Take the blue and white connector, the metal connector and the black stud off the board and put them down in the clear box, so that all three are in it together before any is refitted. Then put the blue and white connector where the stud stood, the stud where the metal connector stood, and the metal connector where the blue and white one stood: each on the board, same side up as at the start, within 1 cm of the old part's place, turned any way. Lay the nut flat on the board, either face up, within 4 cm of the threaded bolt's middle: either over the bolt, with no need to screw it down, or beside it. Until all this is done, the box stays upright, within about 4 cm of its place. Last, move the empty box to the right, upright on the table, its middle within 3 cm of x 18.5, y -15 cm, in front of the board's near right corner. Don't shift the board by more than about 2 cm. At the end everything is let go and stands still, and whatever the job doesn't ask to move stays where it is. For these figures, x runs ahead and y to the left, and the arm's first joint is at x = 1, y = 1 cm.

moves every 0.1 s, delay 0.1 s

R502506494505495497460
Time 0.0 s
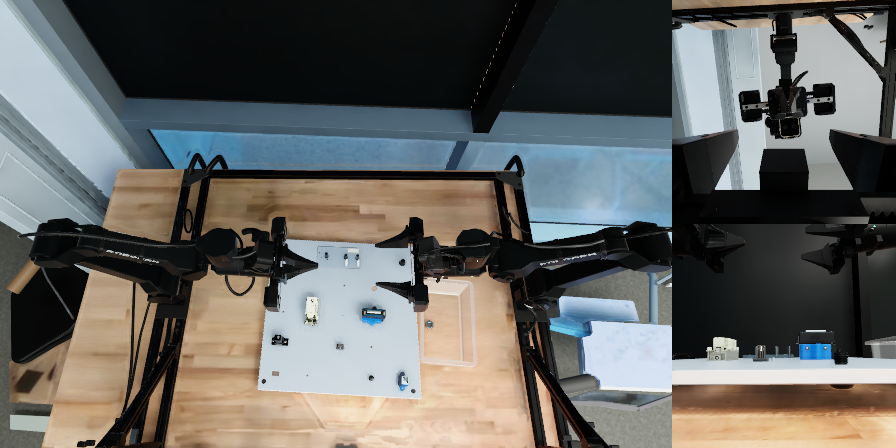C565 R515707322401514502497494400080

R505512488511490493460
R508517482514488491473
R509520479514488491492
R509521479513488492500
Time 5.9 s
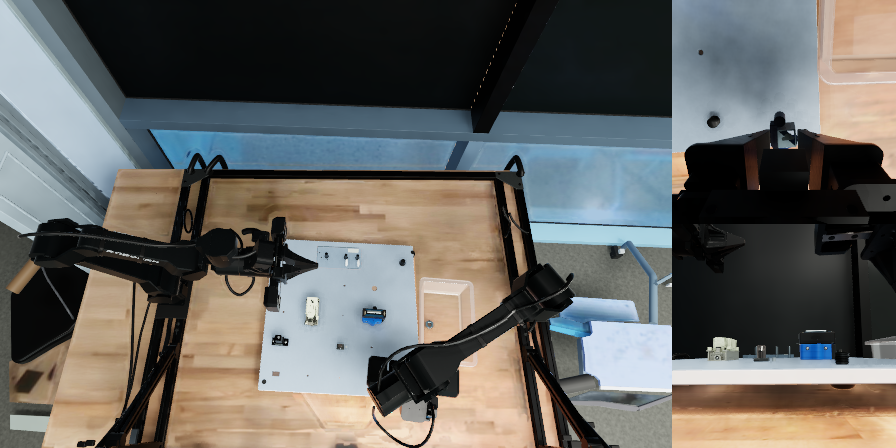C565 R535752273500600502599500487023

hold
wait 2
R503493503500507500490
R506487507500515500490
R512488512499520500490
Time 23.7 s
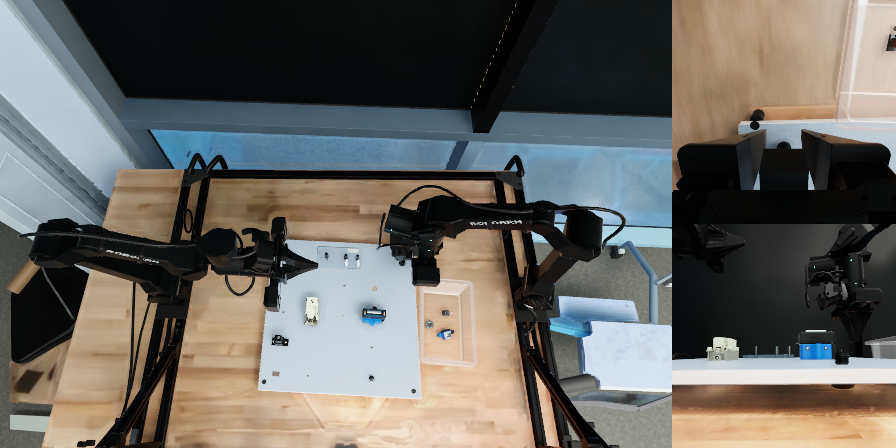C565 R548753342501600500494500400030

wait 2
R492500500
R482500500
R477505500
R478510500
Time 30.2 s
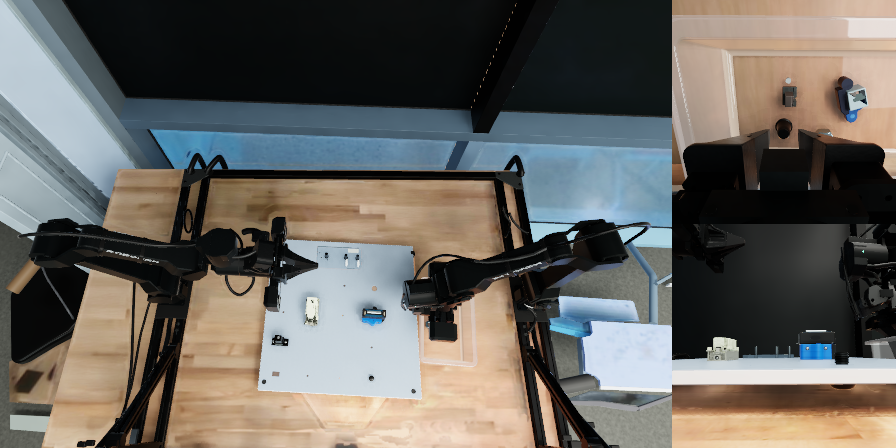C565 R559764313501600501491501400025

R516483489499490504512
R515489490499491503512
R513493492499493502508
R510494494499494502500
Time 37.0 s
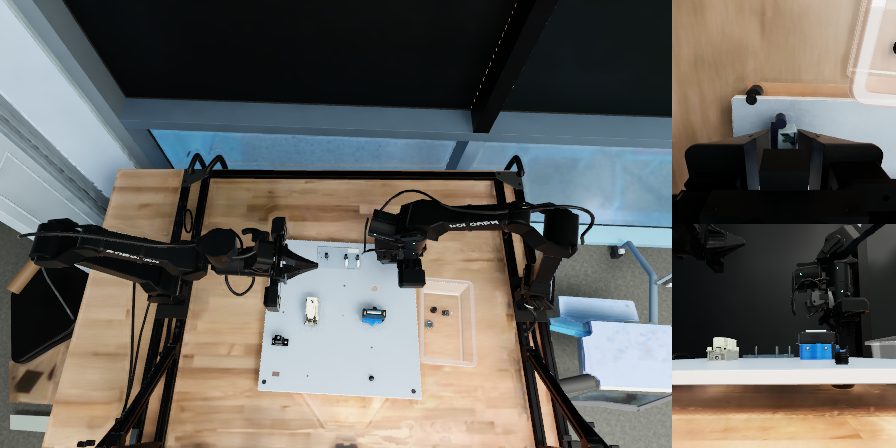C565 R540758342501600500499500400023

R500507500
R500506500
R500503500
hold
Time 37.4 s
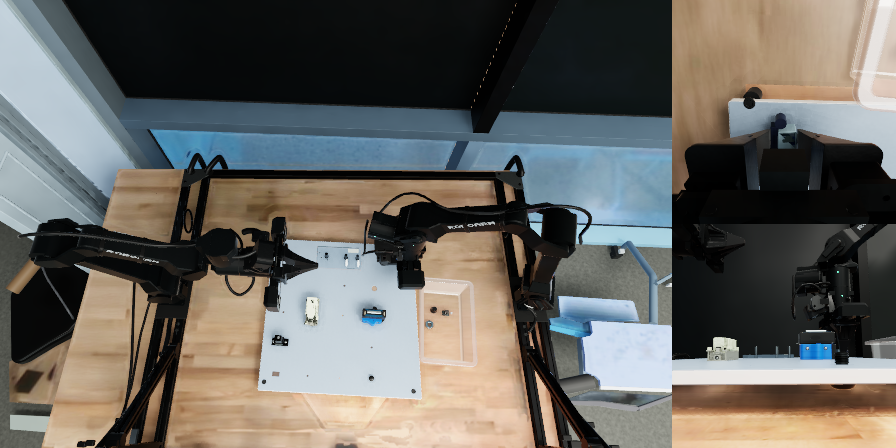C565 R540760342501600500499500400023

hold
hold
R500500500500500500514
R500501500500500499510
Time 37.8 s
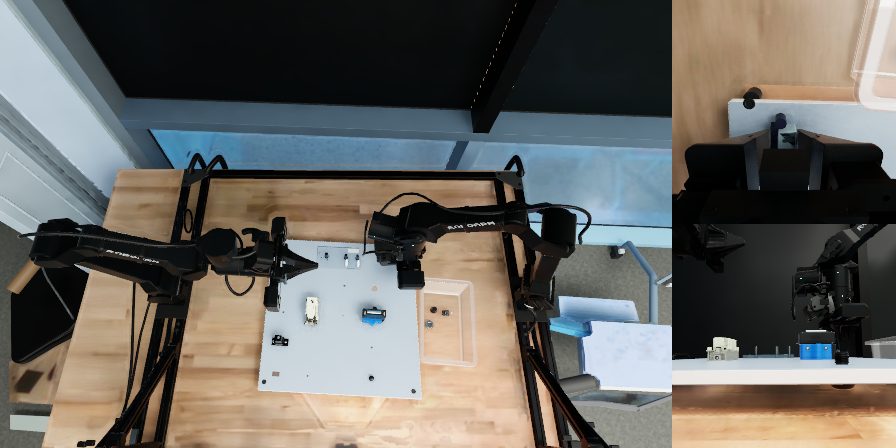C565 R540760342501600500499500400024

R500500500500500500507
hold
hold
hold
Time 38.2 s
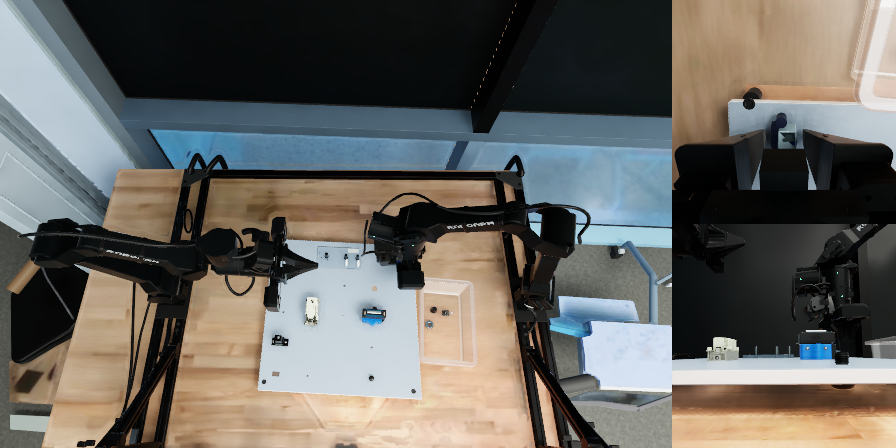C565 R540760342502600500499500400032

R501492499
R501484499
R504477495500500501500
R509474491500501502500
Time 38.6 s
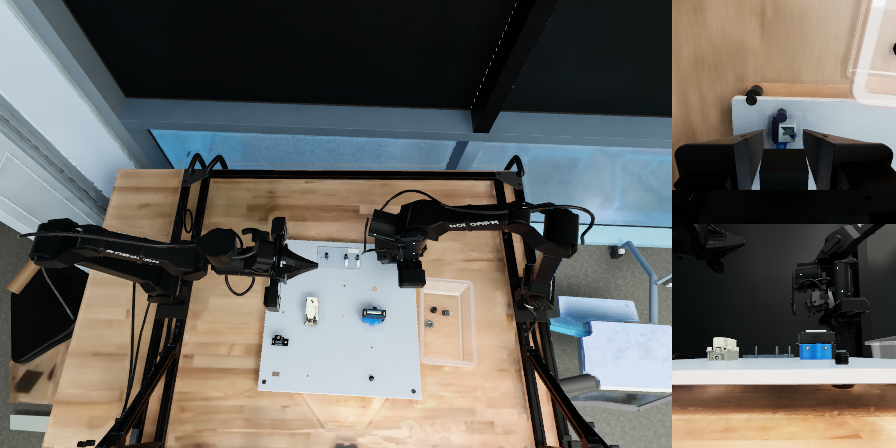C565 R540756342501600500499500400032

R515479483500502503494
R520485479500502503494
R522493477500502503500
R522496476500502503500
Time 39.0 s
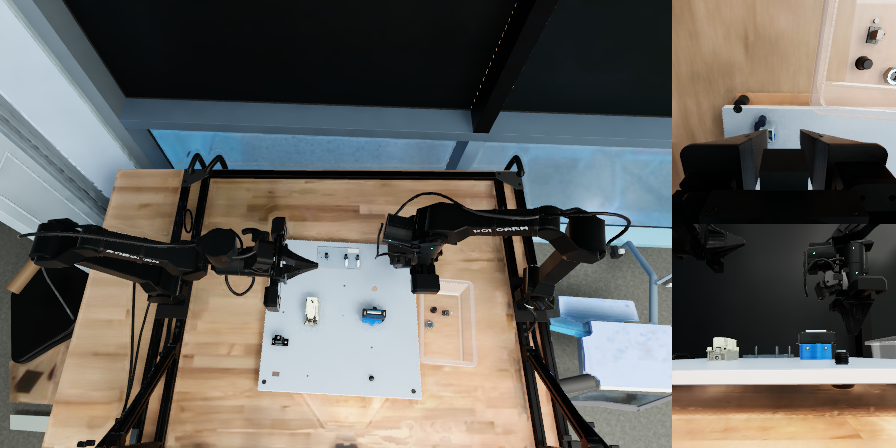C565 R546748336498600501498501400027

R523499476499502503500
R522501475499502503500
R522504476500502503500
R521507477500502503500
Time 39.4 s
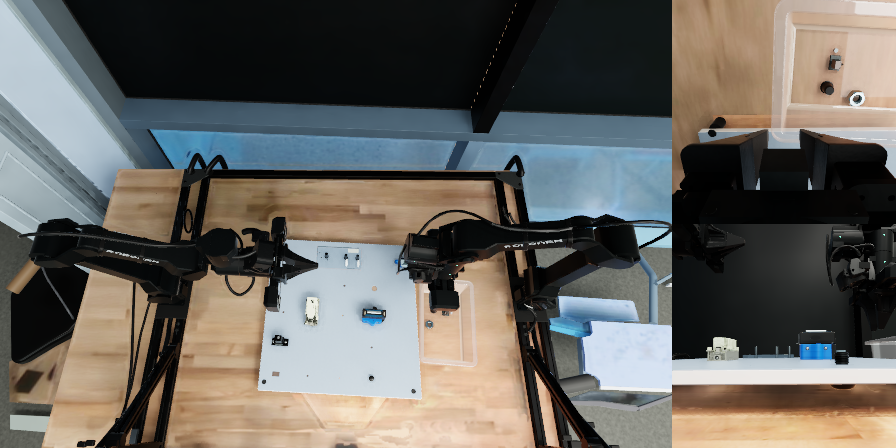C565 R555748326494600501495501400027

R513505486
R509507490500501501500
R508510490500501501500
R509511489500501502500
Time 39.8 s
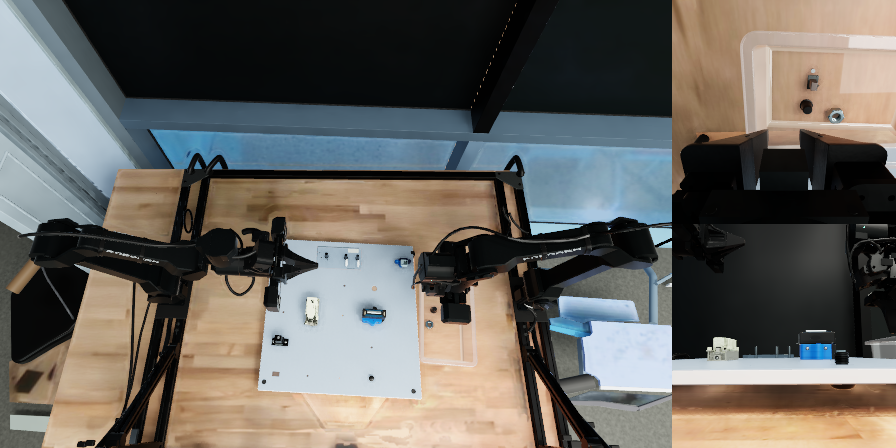C565 R561750319491600501493501400027

R507508493
R504505496
R501505498
R500506498499501501500
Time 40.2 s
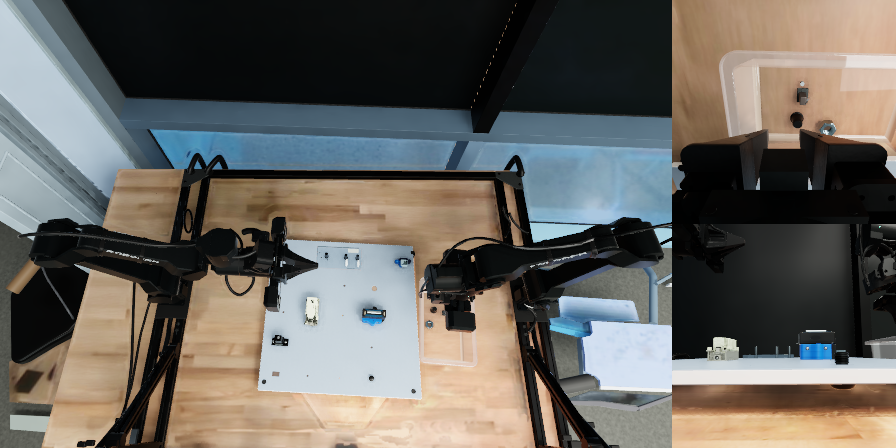C565 R563753317490599502492501400027

R501507499
R501506499
R501506499500501501500
R501507498
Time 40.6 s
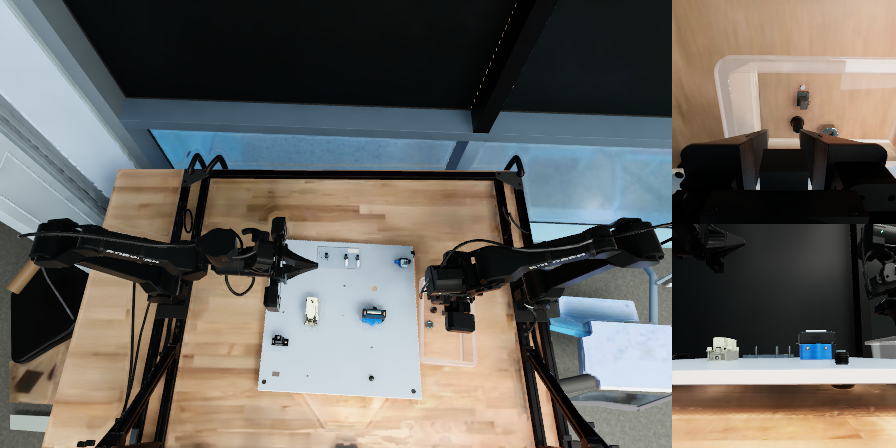C565 R563756317489599501491500400027

R500505499
R499502500
hold
hold
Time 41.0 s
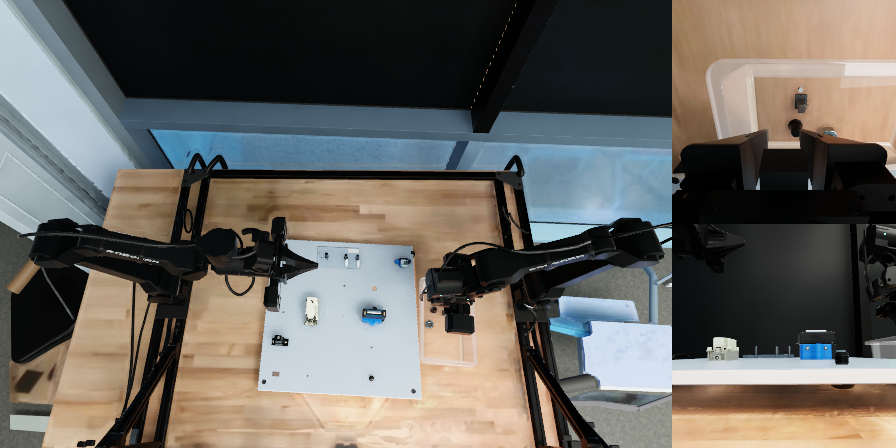C565 R563758316488599501490500400027

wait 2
R493503496
R488508492
R486514492
R487517494
R493517497
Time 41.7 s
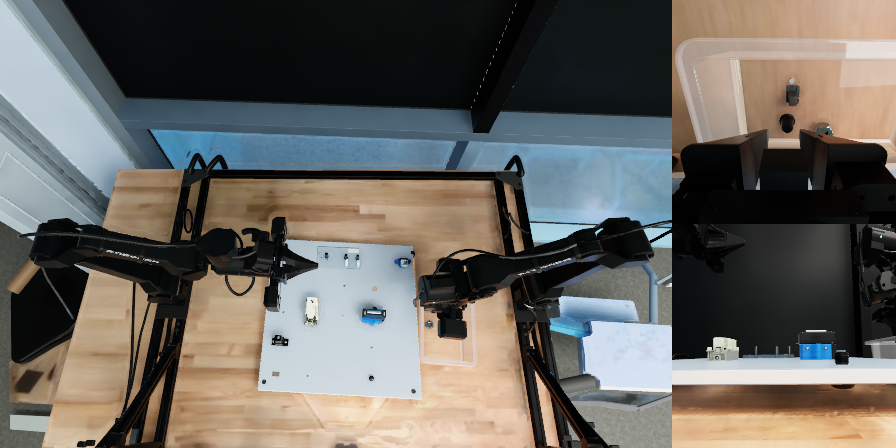C565 R559761314488599501491500400027

R498516499
R501512499
R501508500
R501504500500500500479
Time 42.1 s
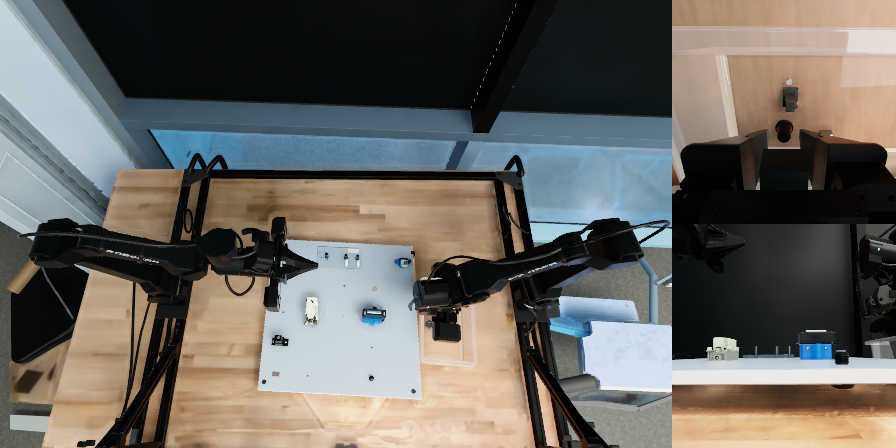C565 R558767313488599501491500400027

R500502501500500501479
R500501501500500500489
R500500500500500500492
R501500500500500500492
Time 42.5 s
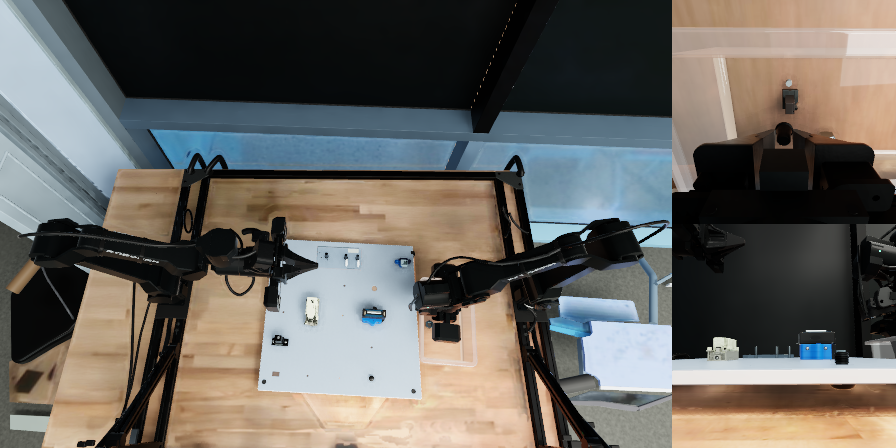C565 R558768313487599501490500400015

R501500500500500500492
R501495501
R501490501
R500479500
R501472500
R501467500
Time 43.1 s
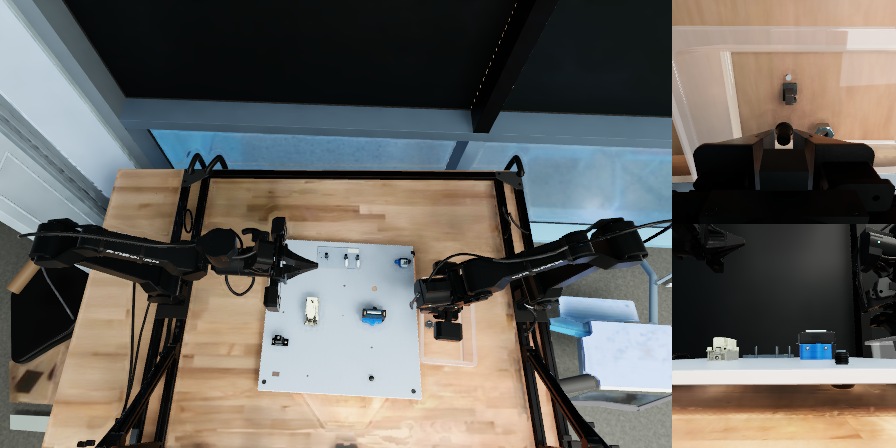C565 R558762313488599501490500400015

R502467501
R501480501
R501494500
hold
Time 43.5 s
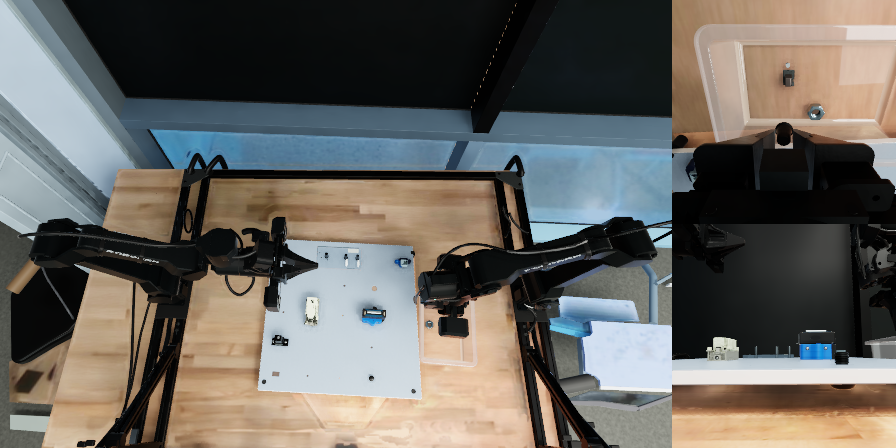C565 R558752313487599501490500400015

hold
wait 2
R497493499500499500490
R495486498500498500490
R485483493500497500490
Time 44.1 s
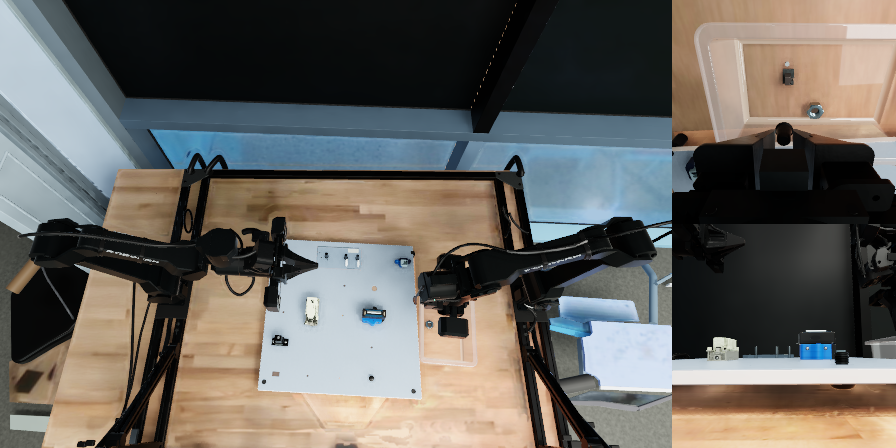C565 R557750313487599501491500400015

R476486489
R471490487500498500490
R470494486500497500490
R469497486
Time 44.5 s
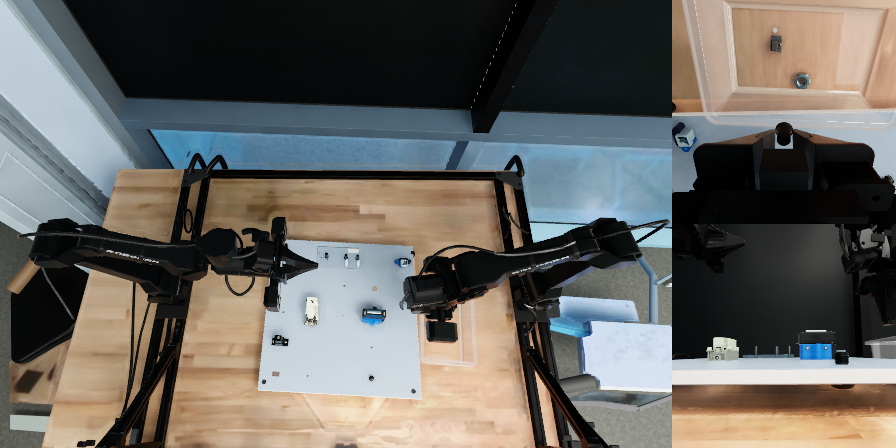C565 R548746309488599501495500400015

R468498486500498501490
R469499486500497501490
R469498486
R469498486500498500490
